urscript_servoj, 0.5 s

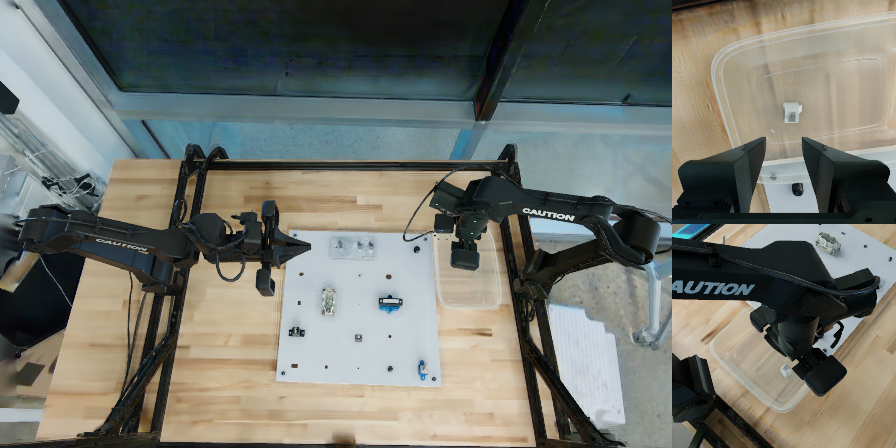R joints -29 77 48 -62 0 -19, 175 -98 79, -1 0 -100, 16 99 0, 35. Camera 469 298 1038, 2 -42 -91, -100 -2 -1
servoj([-0.5046, 1.3388, 0.8420, -1.0789, 0.0008, -0.3398])
rq_move(143)

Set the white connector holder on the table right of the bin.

servoj([-0.4787, 1.3295, 0.7199, -0.9686, 0.0006, -0.3034])
rq_move(140)
